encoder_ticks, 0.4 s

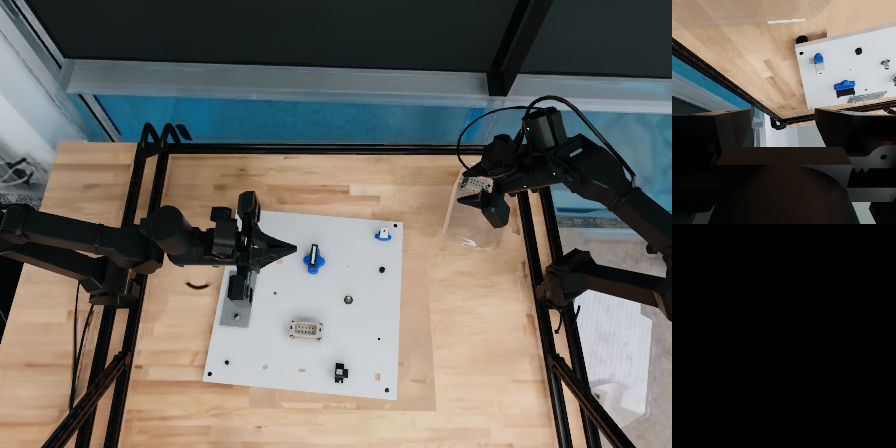R joints -59 57 46 -42 -33 -29, 210 -168 185, 73 -15 -67, 28 96 9, 61. Camera 465 308 1028, 0 -42 -91, -100 -1 0
1378,2693,2567,1567,1673,1719,61

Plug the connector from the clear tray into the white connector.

1265,2777,2601,1503,1677,1584,54
